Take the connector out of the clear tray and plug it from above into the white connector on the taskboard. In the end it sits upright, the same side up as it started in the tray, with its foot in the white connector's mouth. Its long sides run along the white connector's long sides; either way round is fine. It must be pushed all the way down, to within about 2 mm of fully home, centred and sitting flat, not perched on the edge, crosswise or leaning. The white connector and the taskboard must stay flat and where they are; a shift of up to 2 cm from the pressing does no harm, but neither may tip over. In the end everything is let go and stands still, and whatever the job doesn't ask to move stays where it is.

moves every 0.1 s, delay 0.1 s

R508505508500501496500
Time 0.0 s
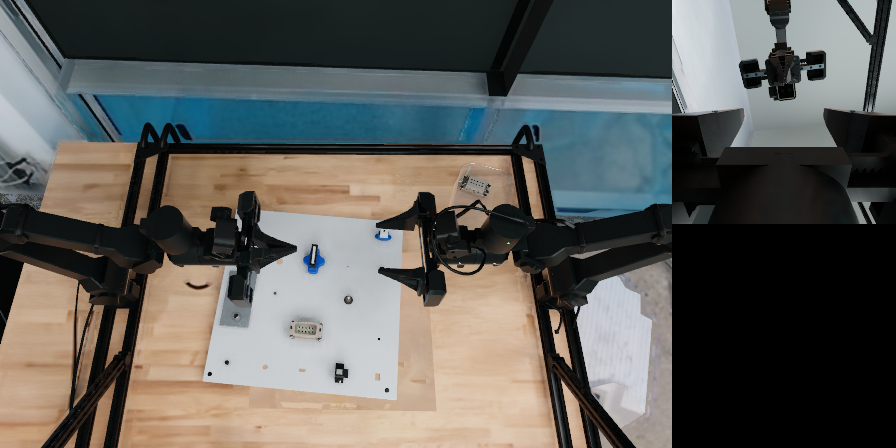C565 R518686324400500499501491400080

R516510515499502492500
R521514522498503489493
R523516524498504488493
R522514521499503490495
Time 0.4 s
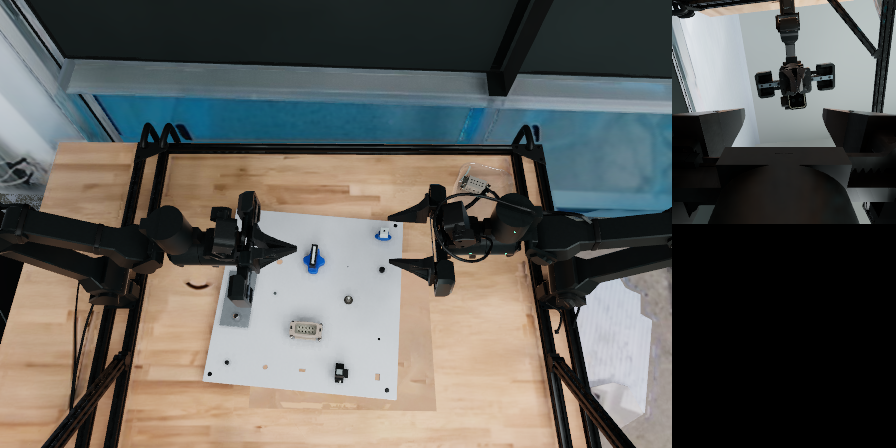C565 R525690330401510502497490401076

R522514520499503490500
R523515522499503489500
R525515524498503488500
R515509514499502492500
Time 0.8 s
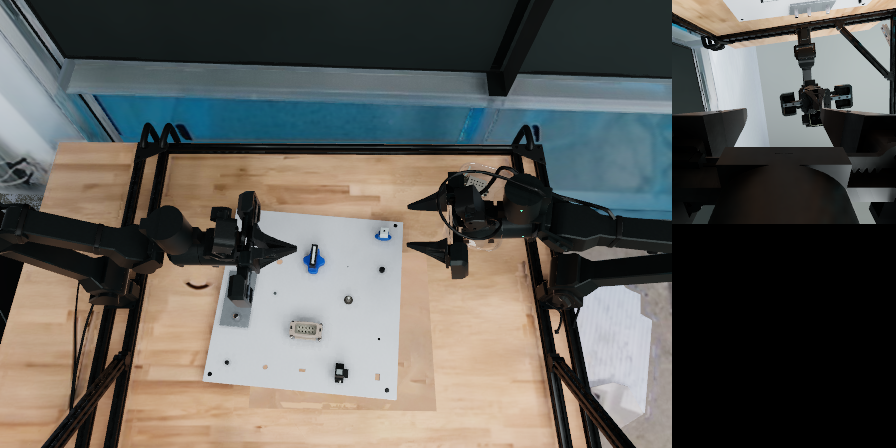C565 R534696339404525507490489401074

R515509514499502493493
R520512519499503491493
R525516525499504488495
R515510513499501492500
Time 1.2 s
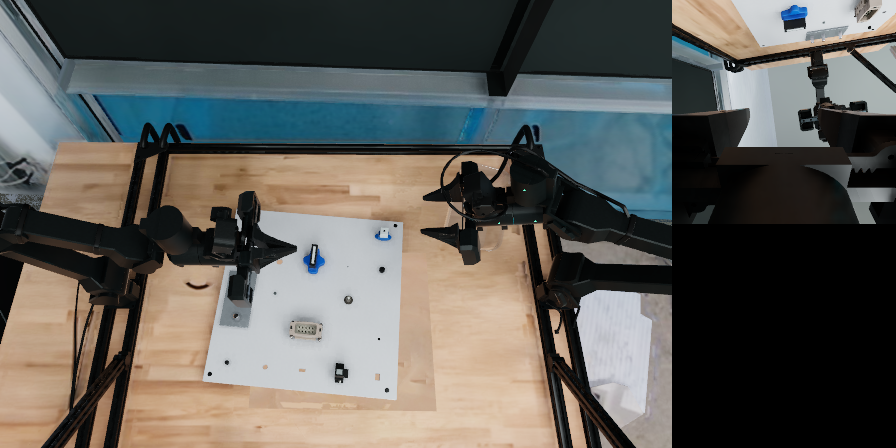C565 R542700347408537510484488402068

R515508514499501493500
R520512519499502490500
R525516525498504488500
R515510514499502493500
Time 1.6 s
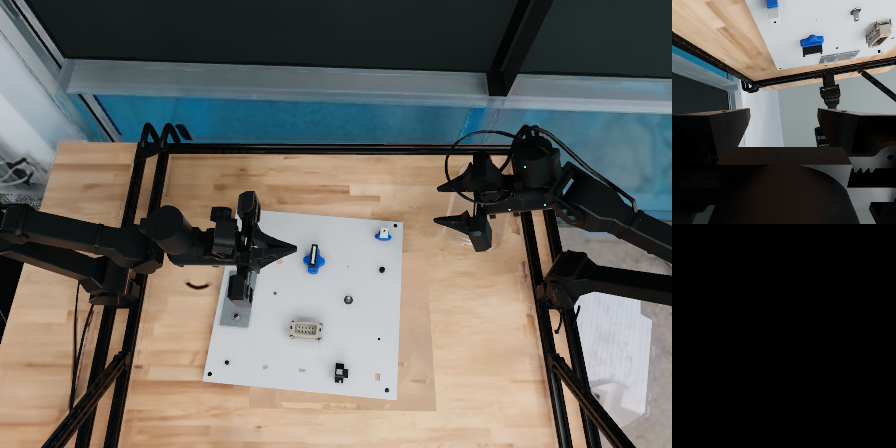C565 R550704354414549512480489403068

R515509514499502493493
R520512519499503490493
R525515525499504488495
R515510514499501493500
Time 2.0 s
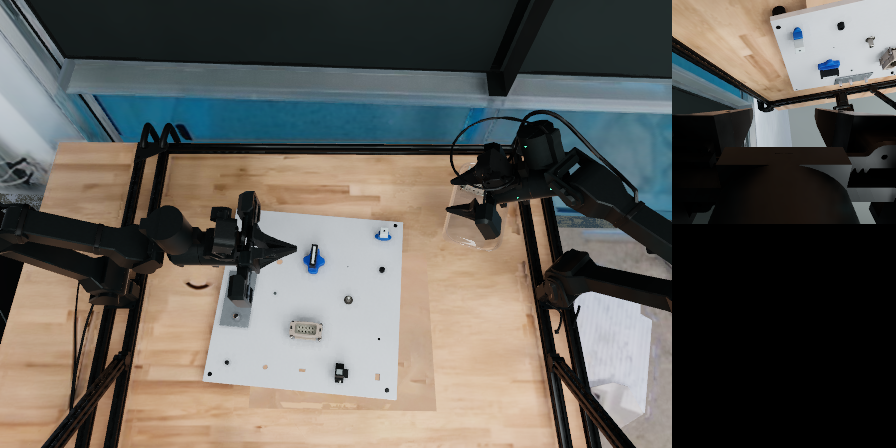C565 R557709361421560515474490404062

R515509514499501494500
R519512518499502492500
R525515524499503491500
R515509514499501495500
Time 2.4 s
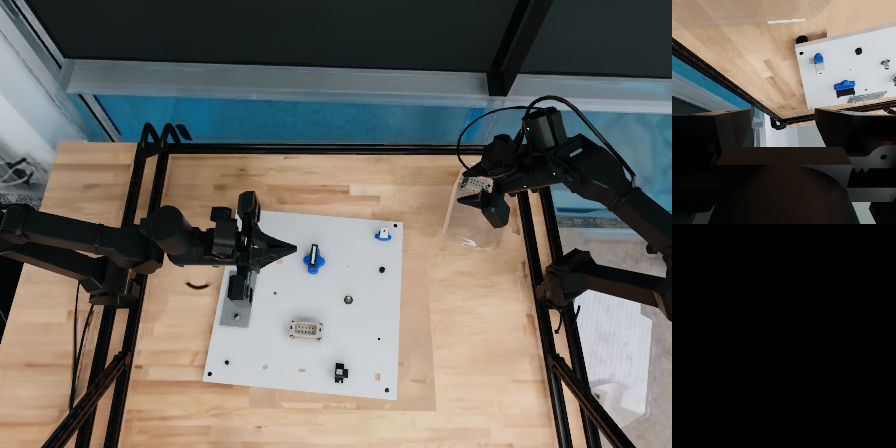C565 R565714368428568516471491405061

R515510514499501495493
R519514518499502492493
R524517524499503490495
R514510514500501494500
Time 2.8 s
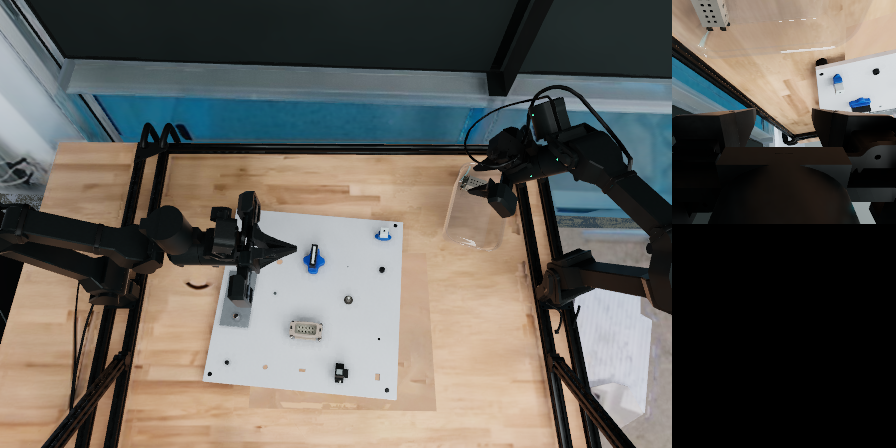C565 R572719376436575517467493406055

R514511513499502494500
R519517518498503491500
R523520523499503488500
R513512513499501493500
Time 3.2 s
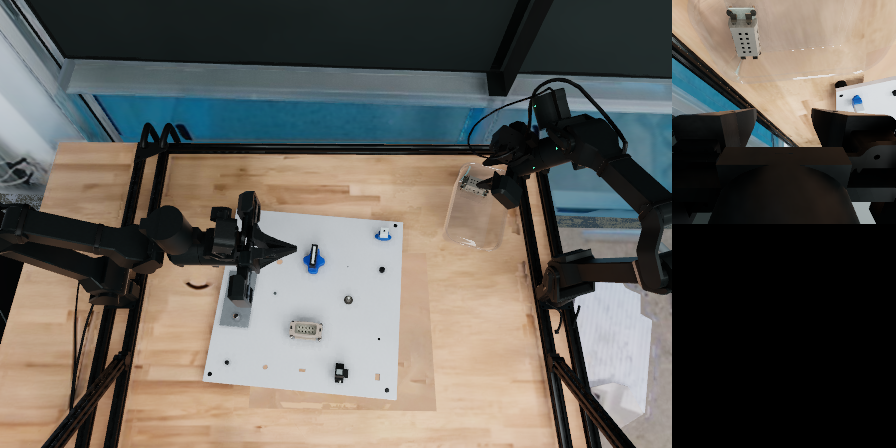C565 R580725382445582517463495407055

R509511510499502493500
R510514510499503491500
R511515511499503490500
R510512509499502491500
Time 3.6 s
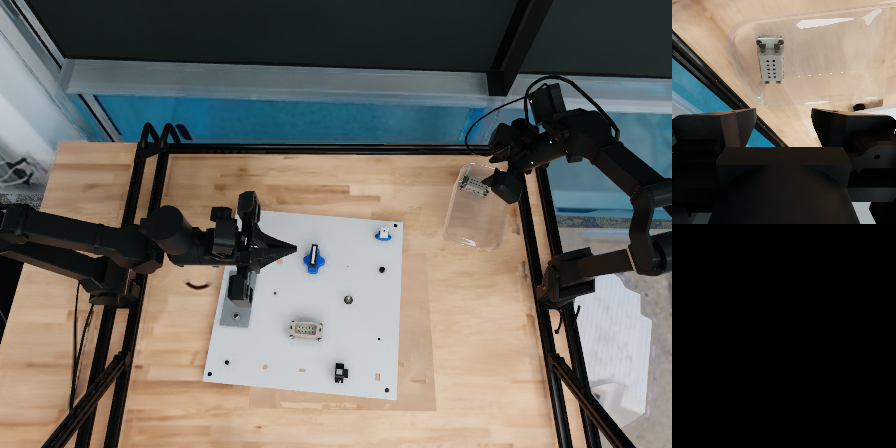C565 R585730387456588518460498408055

R505510505499502493500
R504510503499502494500
R502510502499502495500
R501508502499501495500
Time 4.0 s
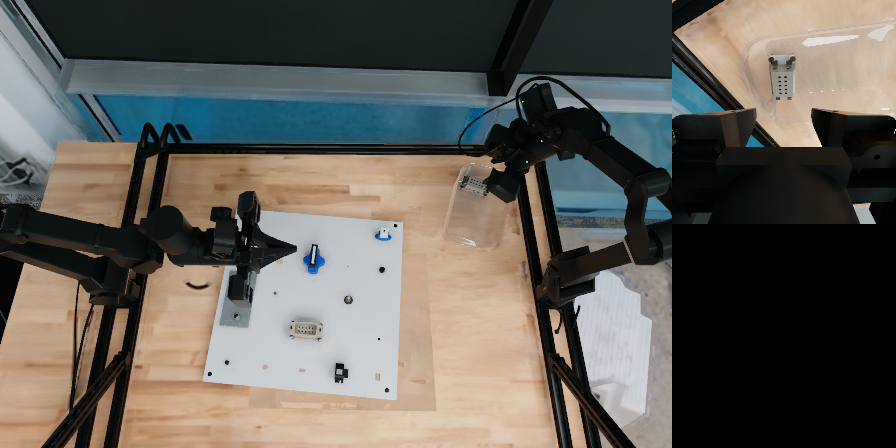C565 R587734389465592517458501409055

R501507501499501496500
R502506501500501496500
R502506501500501496500
R501507501499502496500
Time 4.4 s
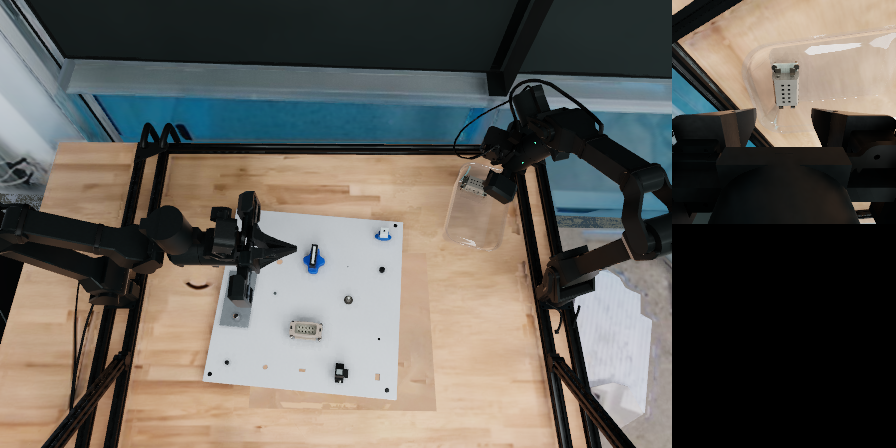C565 R587737389470594517457502410055

R500504501
hold
hold
hold
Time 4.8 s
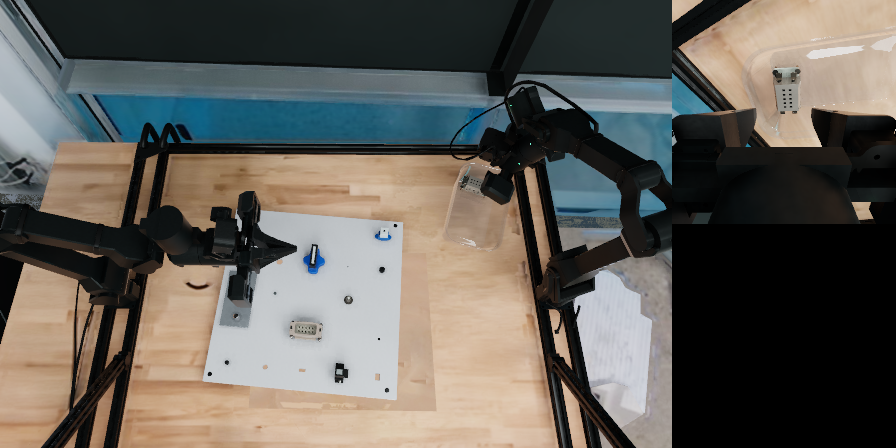C565 R587738390474595517455503411055

R499508501
R497516502
R496520502
R496517502
R497513501
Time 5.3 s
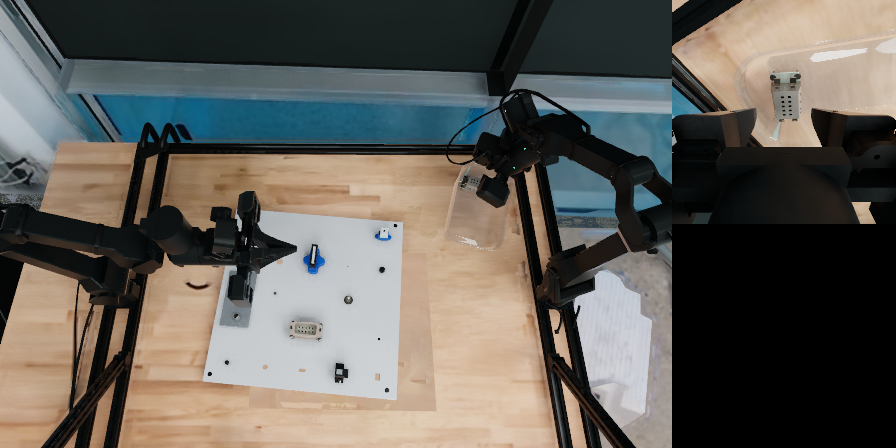C565 R586744391473595517456504410055

R499508499
R499507500
R498507500
R498507500
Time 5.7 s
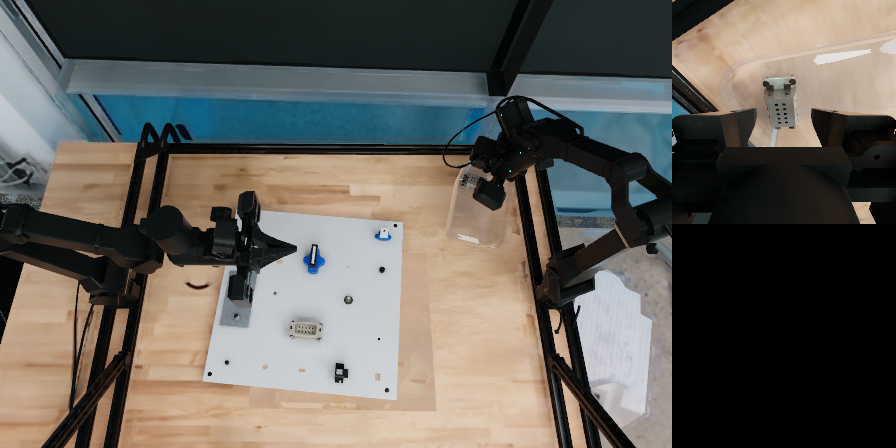C565 R586747391473595517456503410055

R499507500
R499507500
R499506500
R499506500
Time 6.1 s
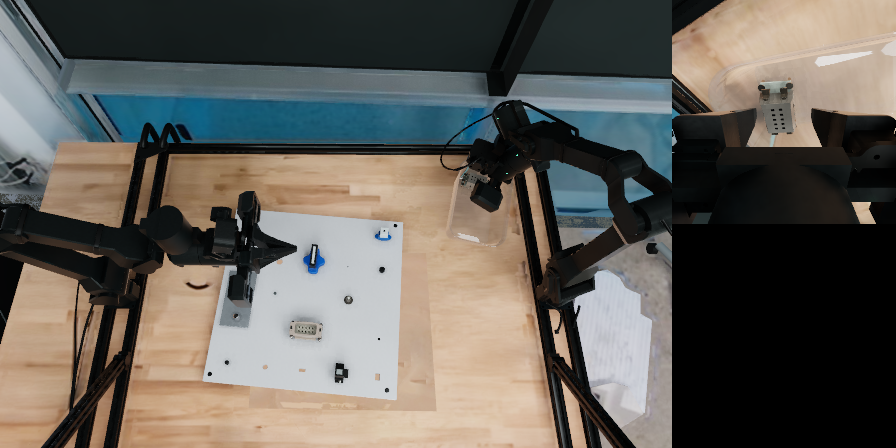C565 R585750391473595517456503410055

R500504500
R500502499
hold
hold
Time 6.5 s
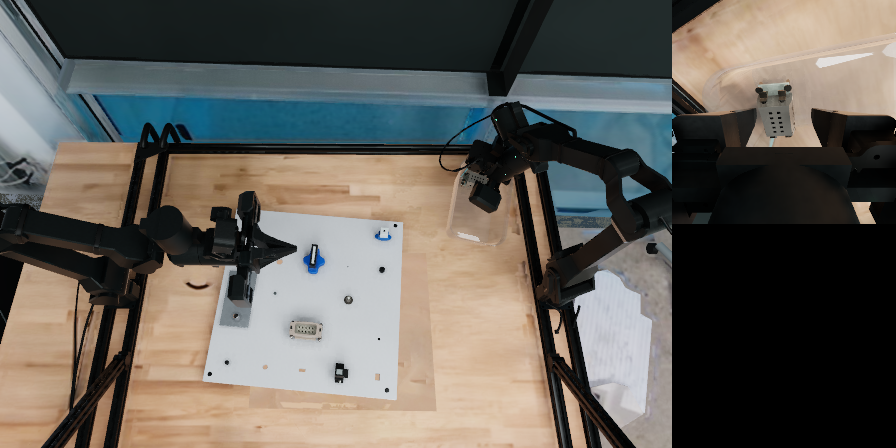C565 R585751391473595517456503410055

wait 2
R501501501500499501487
R501500502500499501487
R501500504500499500485
R500500504500499500492
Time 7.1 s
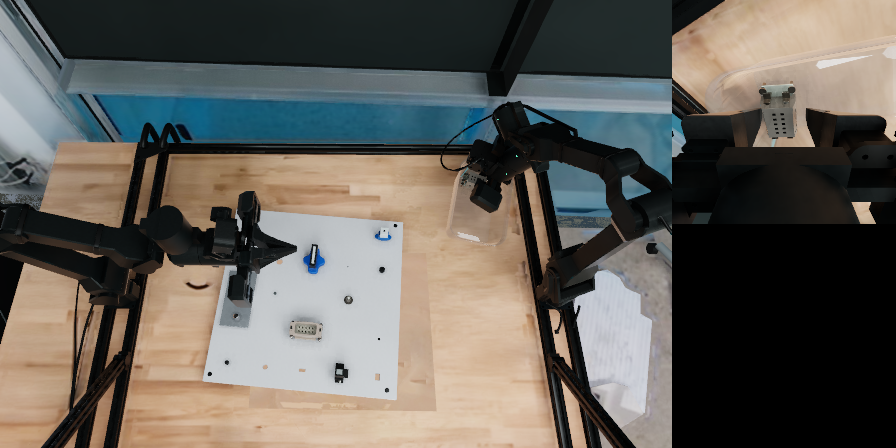C565 R585751392473595517456503410042

R501500504500498500488
R501499504500498500491
R501499503501499500466
R500500501500500500466
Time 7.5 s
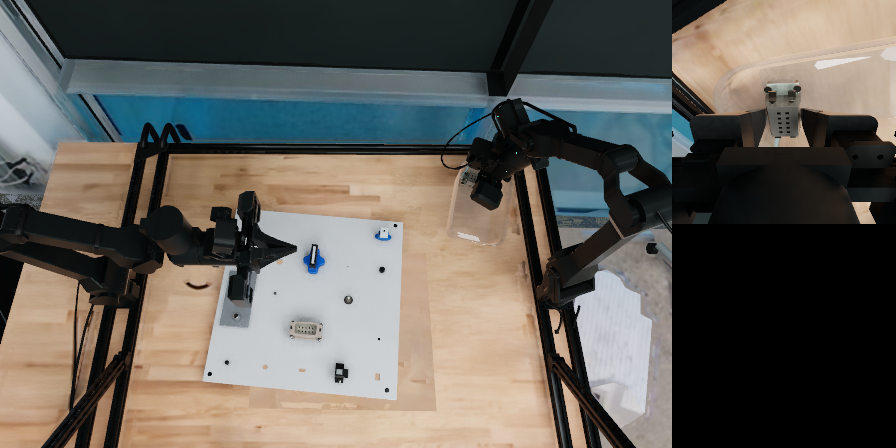C565 R585751393473595516458503409034

R500500500500500500467
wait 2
R502491499
R504483499
R505472498
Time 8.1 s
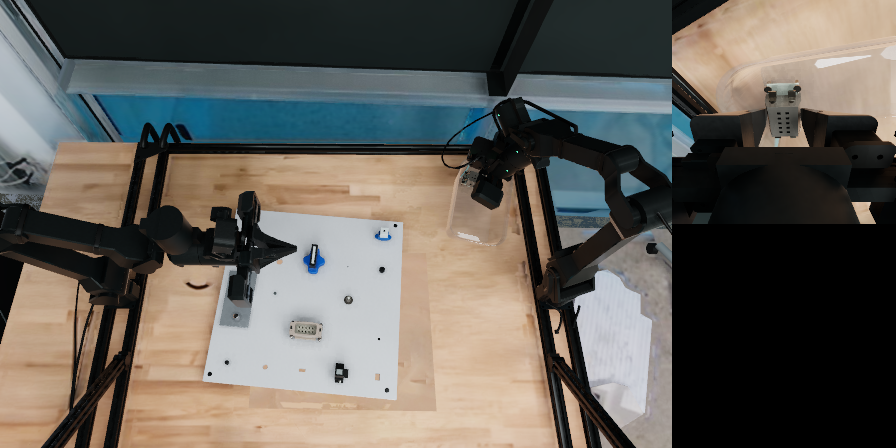C565 R585750393473595516458503409034

R506467497
R506460497
R506458497
R503473499
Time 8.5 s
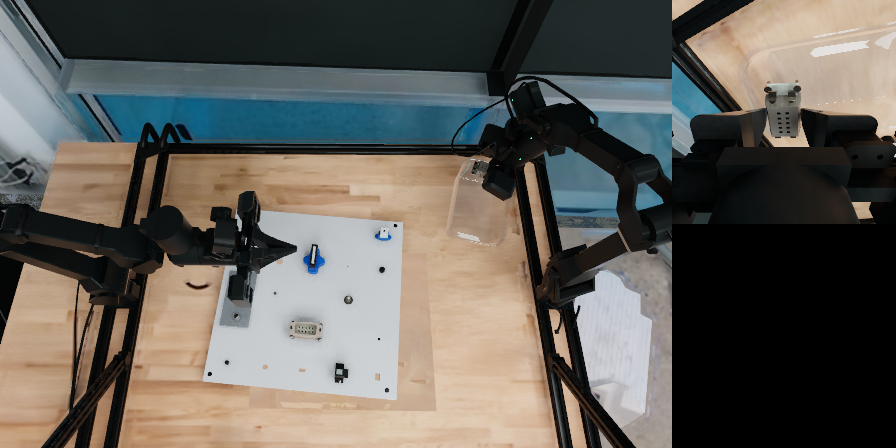C565 R588736392473595516458503409034

R501491500
hold
hold
hold
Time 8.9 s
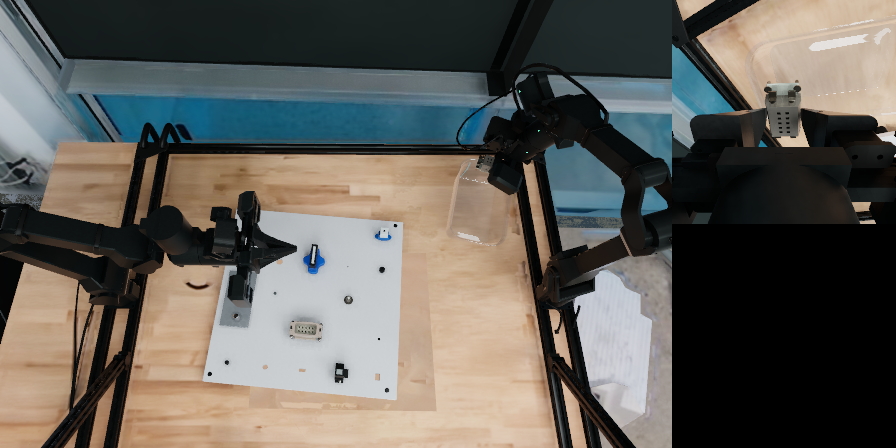C565 R589731392473595516458503409034

hold
R492499492
R483499484500498500490
R475499478500497500490
R473498477500497500490
R477498479
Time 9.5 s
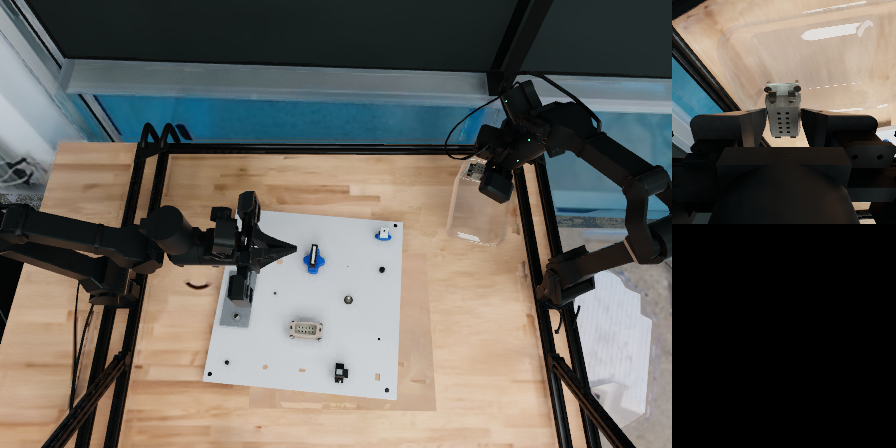C565 R583731387472595515460503408034

R477498479500498500490
R475499477
R472498476500497500490
R473498476
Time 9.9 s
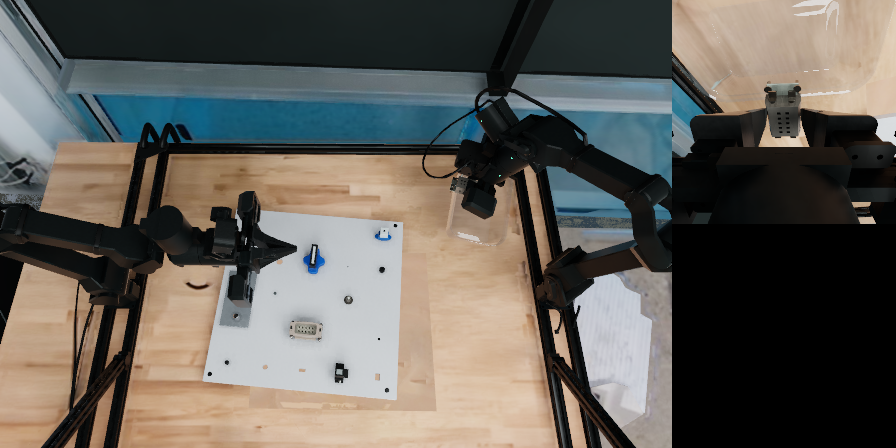C565 R571730376472595514464503407034

R472498475499497500490
R472498475500497500490
R472498476500498501490
R472498476500498500490
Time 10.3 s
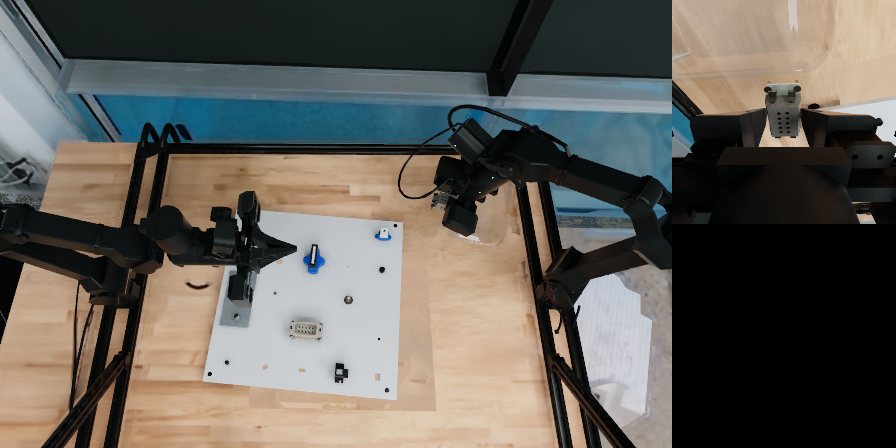C565 R562730368472595513467503406034

R472497476500498500490
R472498476500497500490
R473499476
R473498476500497500490
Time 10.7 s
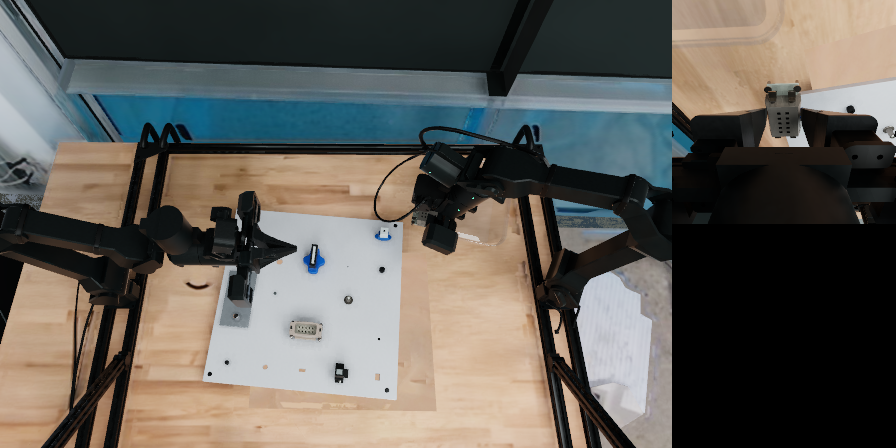C565 R549729357471595511471503404034

R473498476
R472498475500497500490
R472498476
R472498476499498501490
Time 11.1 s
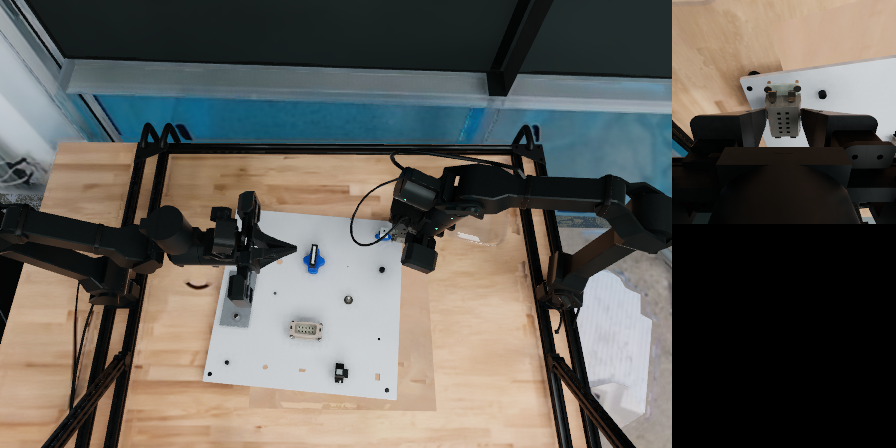C565 R539729348471595511474503403034

R473498476499498501490
R473498476500497500490
R472498476
R472498476500497500490
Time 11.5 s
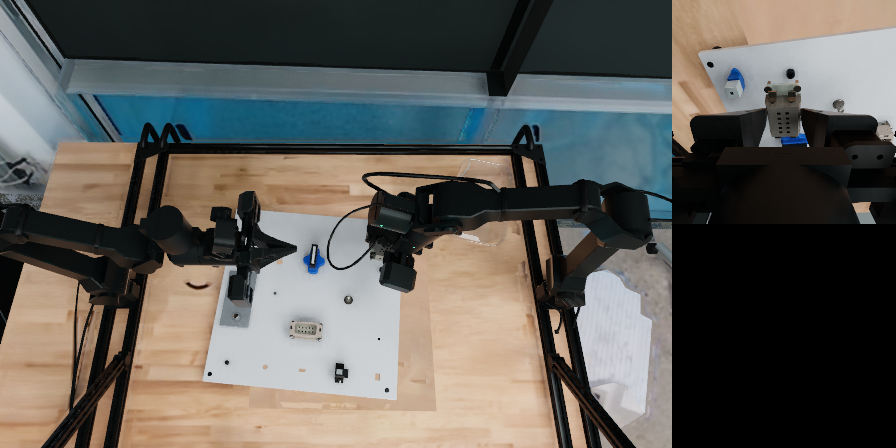C565 R528728338470595509478502402034

R473498475
R473498475500497500490
R472499476
R472498476499497500490
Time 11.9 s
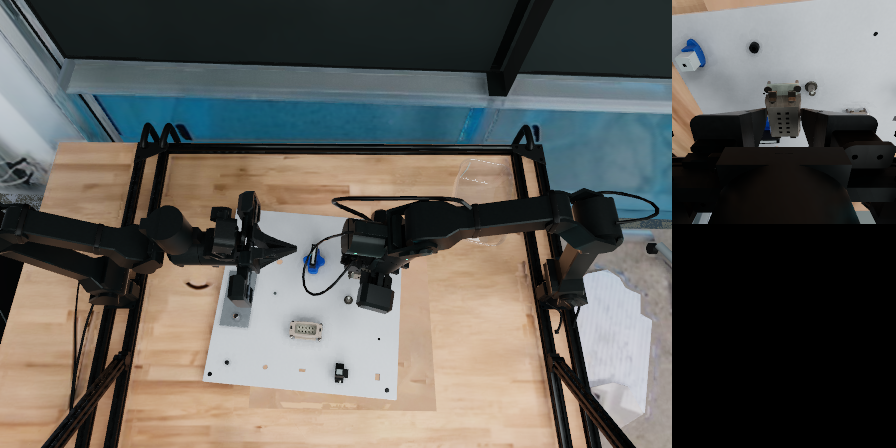C565 R515728327470595508482503402034

R472498476
R472499475500497500490
R473498475
R473499475500497500490
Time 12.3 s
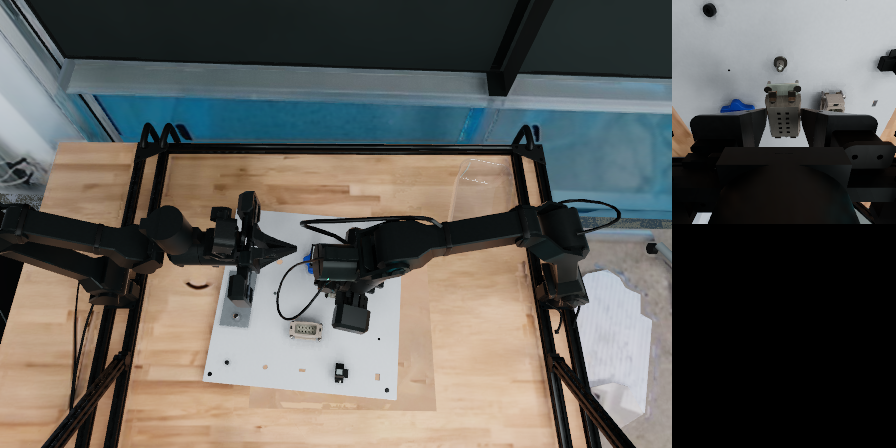C565 R504728318470595506486502401034

R473499477
R476500479500498500490
R483499485
R488503489
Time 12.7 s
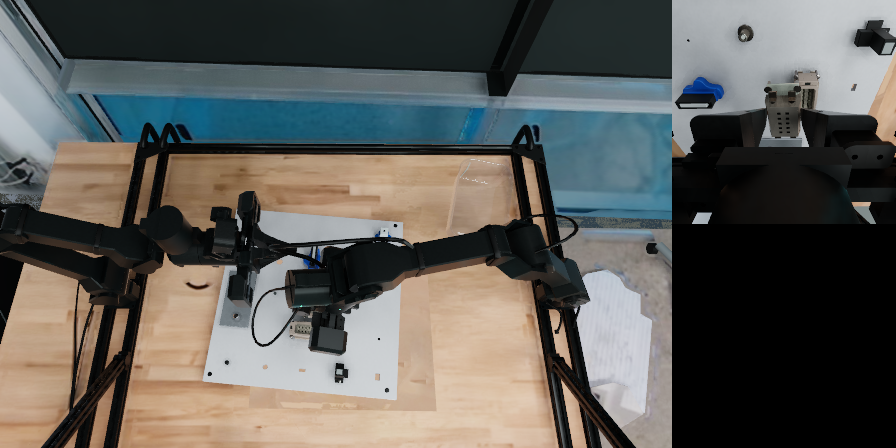C565 R494729309470595505489502401034

R489507490500499500490
R490508491
R492506493500499500490
R494505495
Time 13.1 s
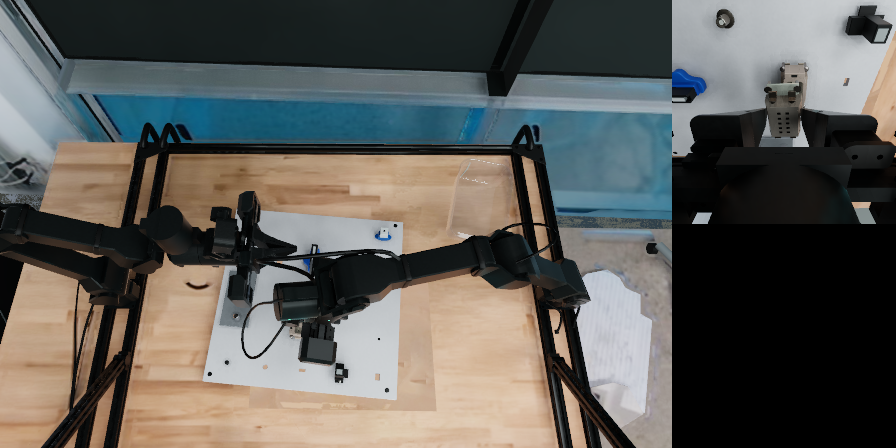C565 R490731305470595505490502401034

R495504496500499500490
R496503496
R496502496
R496502496
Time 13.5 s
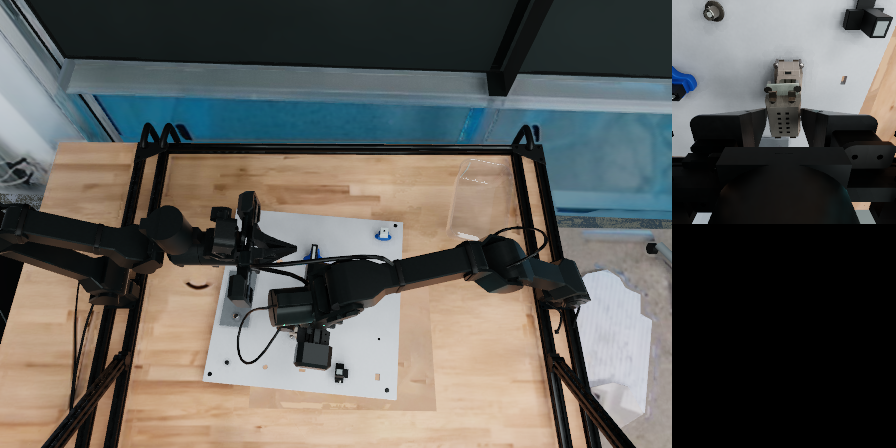C565 R488733304470595505491502400034

R496503496
R497501497
hold
hold
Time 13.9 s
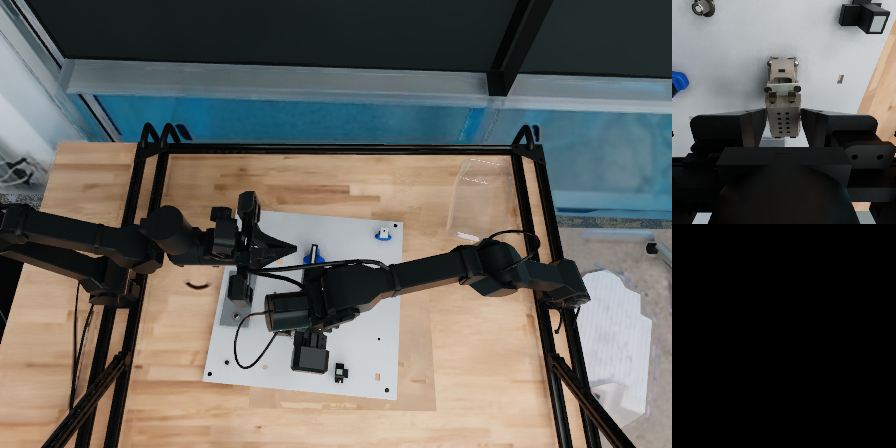C565 R487734302471595505491502400034

hold
hold
R502502501501502501490
R504504503502505502490
R503506502501504501490
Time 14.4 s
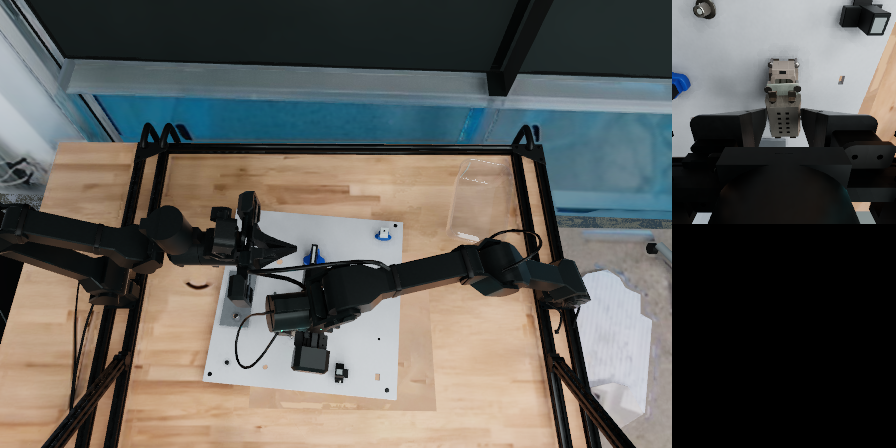C565 R487735303470595506489503401034

R501505500
R500505500
R499504500
R500505500
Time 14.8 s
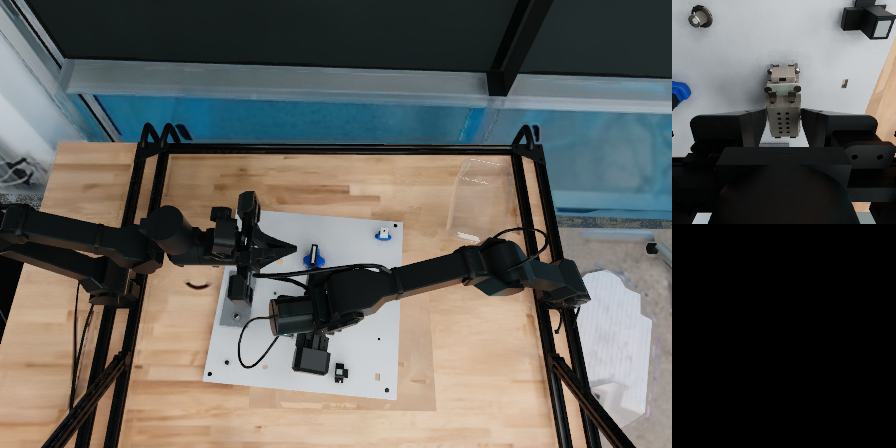C565 R488737303470595507486503401034

R500504500
R500506500
R500505500
R500504500
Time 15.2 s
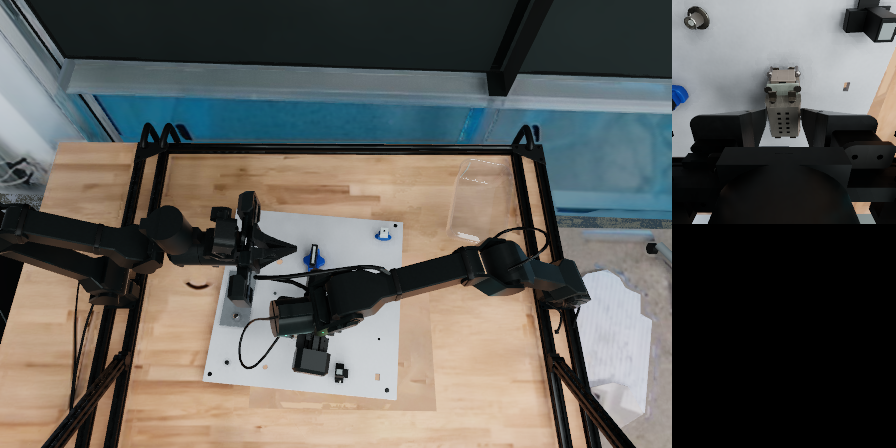C565 R488739303470595507486503401034

R500504500
R500502500
hold
hold
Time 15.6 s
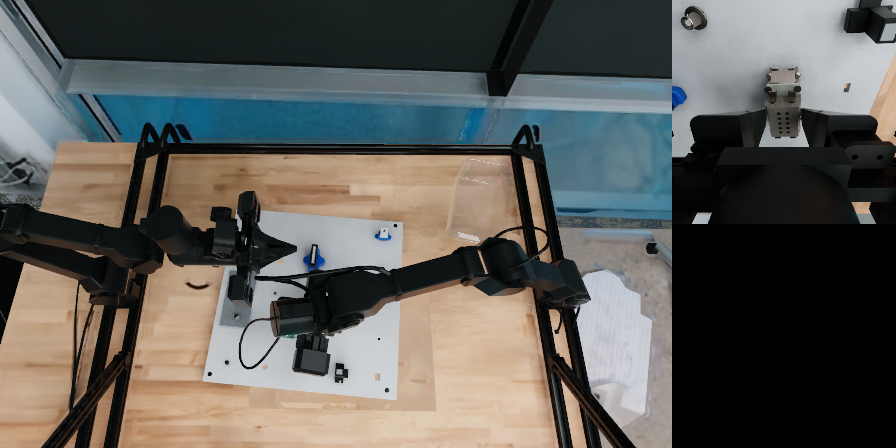C565 R488739303469595507486503401034

hold
R500501500500500500515
R500501500500500500515
R500501500500500500514
hold
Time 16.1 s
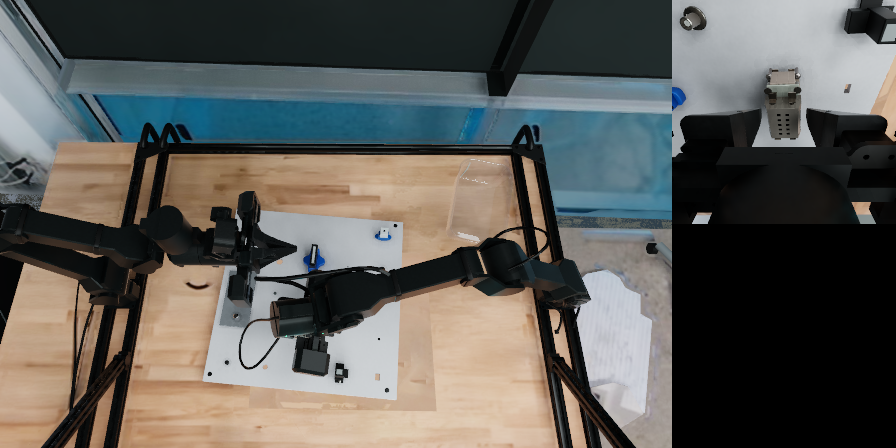C565 R488740303469595507486503401045

hold
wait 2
R504492499
R506484499
R510476499
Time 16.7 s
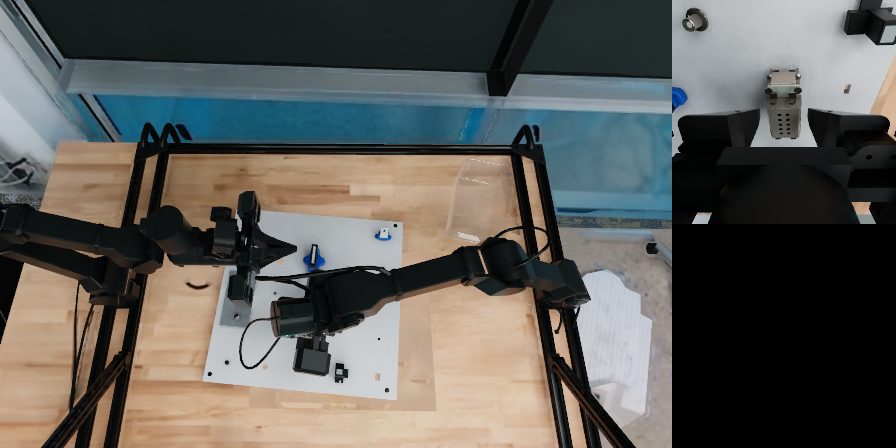C565 R488738303469595507486503401047

R514472498
R518468498
R520467497
R512479499
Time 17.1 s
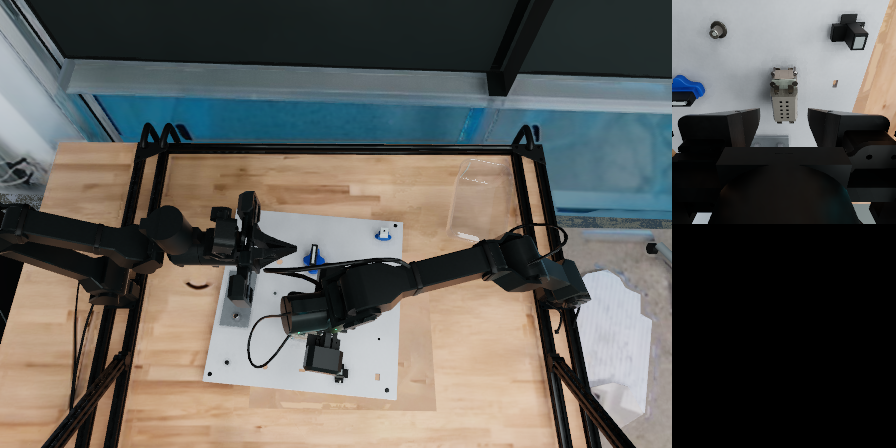C565 R493729302469595507487503401047

R504493500
hold
hold
hold
